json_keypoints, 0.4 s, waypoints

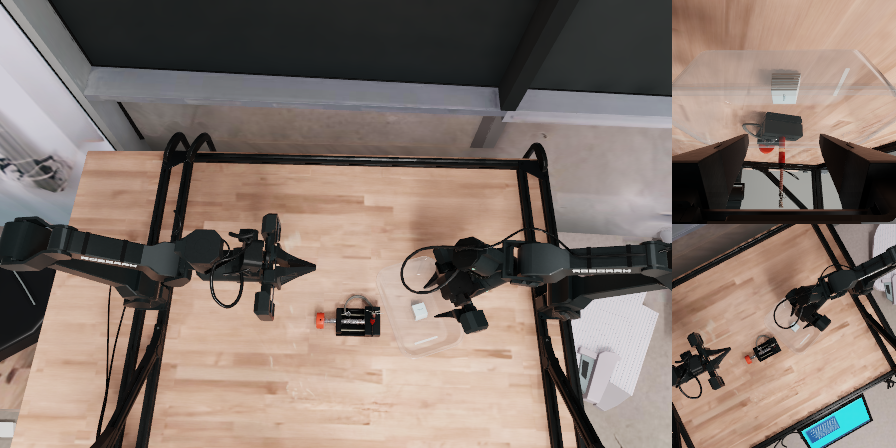R 281 13 82, 63 20 -75, -31 95 0, 62. Camera 493 275 1124, 1 -39 -92, -100 -3 1
{"arm": {"points": [205.8, -11.6, 172.5, 294.0, -26.4, 82.6, 268.4, 51.7, 82.2]}}

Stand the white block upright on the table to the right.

{"arm": {"points": [273.4, 14.4, 149.0, 311.2, -16.7, 32.2, 286.8, 60.6, 31.9]}}
